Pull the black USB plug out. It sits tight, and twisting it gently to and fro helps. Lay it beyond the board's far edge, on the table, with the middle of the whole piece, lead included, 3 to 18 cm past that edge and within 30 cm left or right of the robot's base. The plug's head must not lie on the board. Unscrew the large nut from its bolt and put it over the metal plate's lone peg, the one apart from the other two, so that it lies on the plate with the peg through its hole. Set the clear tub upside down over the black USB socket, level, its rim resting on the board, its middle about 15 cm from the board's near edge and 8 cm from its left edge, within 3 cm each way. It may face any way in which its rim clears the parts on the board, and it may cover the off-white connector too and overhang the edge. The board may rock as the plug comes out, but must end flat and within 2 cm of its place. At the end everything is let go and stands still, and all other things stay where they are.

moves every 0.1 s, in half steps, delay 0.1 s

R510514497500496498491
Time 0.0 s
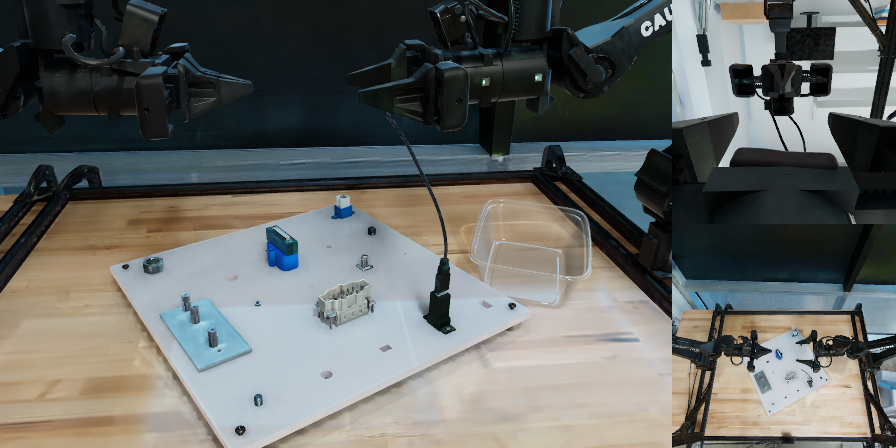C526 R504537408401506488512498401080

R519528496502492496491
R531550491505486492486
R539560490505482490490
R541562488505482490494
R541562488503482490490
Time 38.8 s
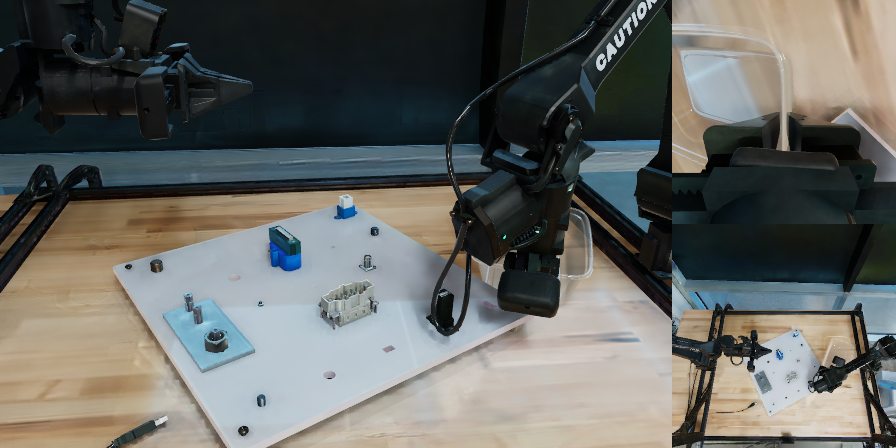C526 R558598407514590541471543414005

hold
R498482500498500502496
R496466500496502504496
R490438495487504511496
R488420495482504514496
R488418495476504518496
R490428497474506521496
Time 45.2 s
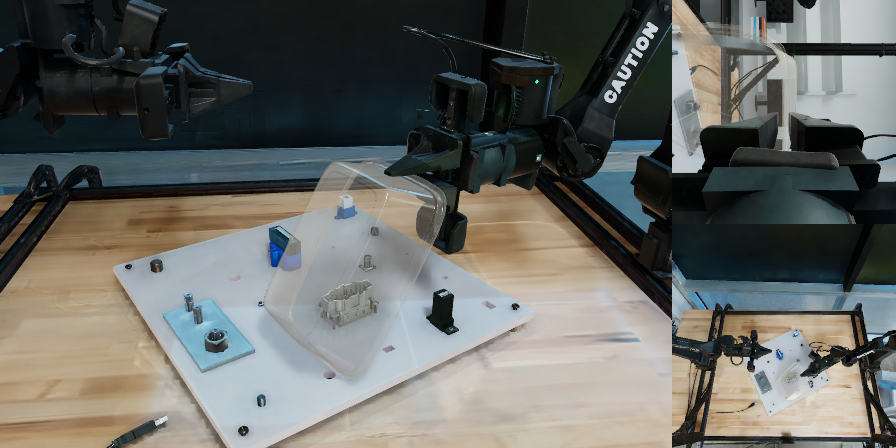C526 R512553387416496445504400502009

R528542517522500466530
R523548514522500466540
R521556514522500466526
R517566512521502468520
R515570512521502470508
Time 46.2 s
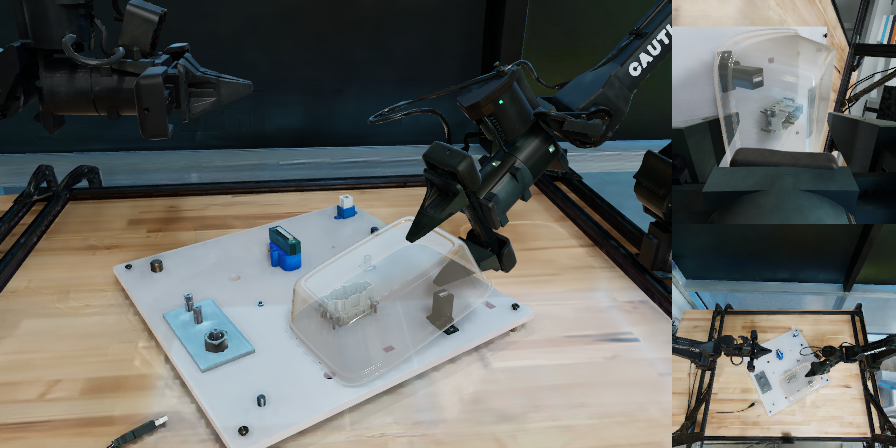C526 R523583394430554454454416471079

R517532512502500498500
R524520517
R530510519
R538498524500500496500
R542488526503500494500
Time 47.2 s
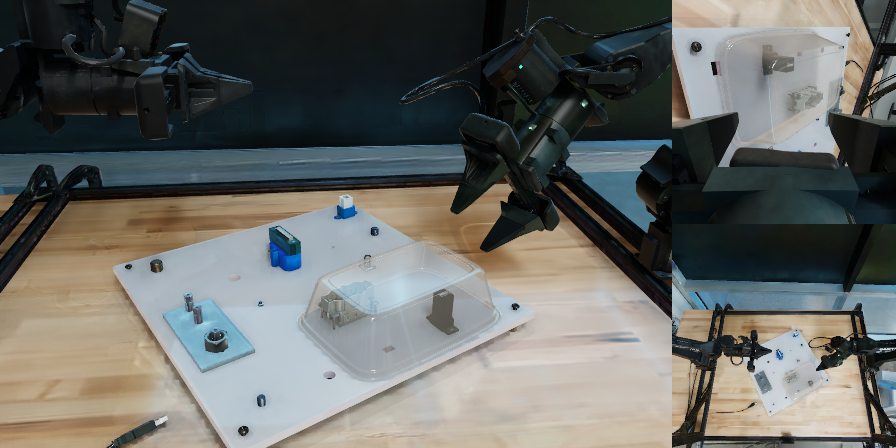C526 R537575403437566459445425465080

R504492502
hold
hold
hold
hold
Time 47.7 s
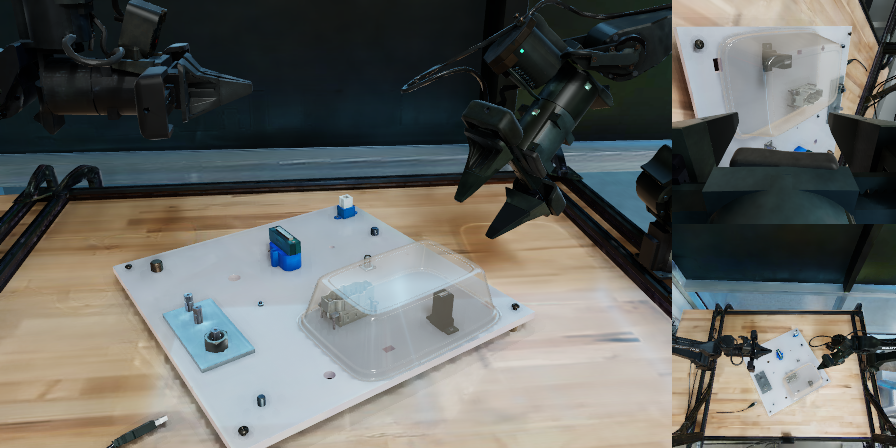C526 R538573404438568460443426463080

hold
hold
hold
hold
hold
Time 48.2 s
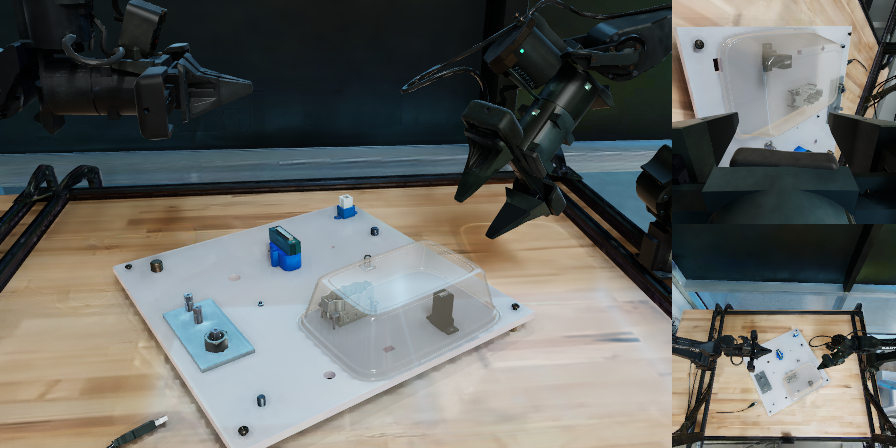C526 R538573404438568460443426463080

hold
hold
hold
hold
hold
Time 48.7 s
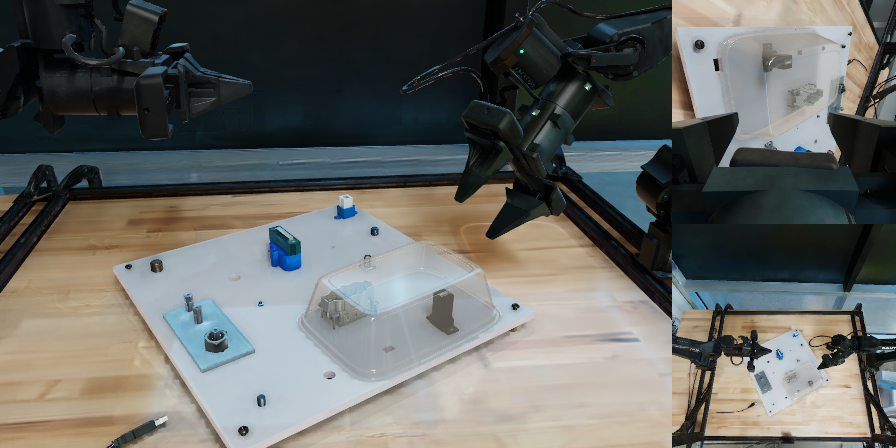C526 R538573404439568460443427463080

done
